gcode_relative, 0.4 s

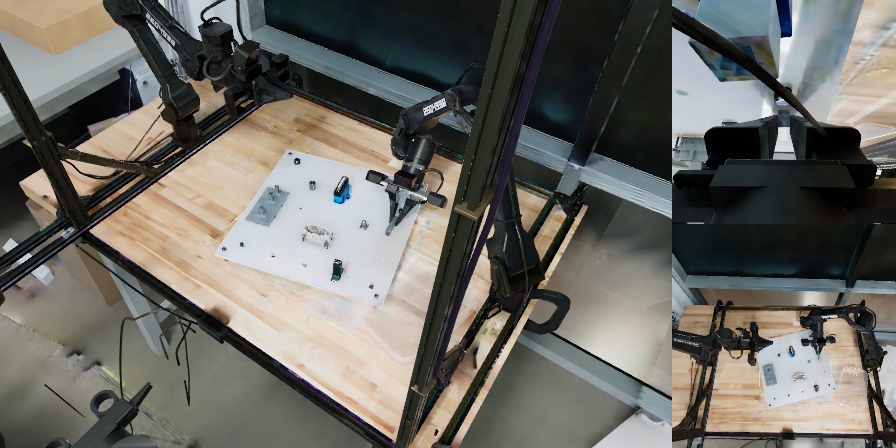R 293 -50 43, -8 70 -71, -99 -13 -2, 10. Camera -58 674 903, 39 -55 -74, -81 -58 0

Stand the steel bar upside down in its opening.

G91 G1 X-1.1 Y2.8 Z16.2 A-0.9 B5.3 C-4.6 S0.0
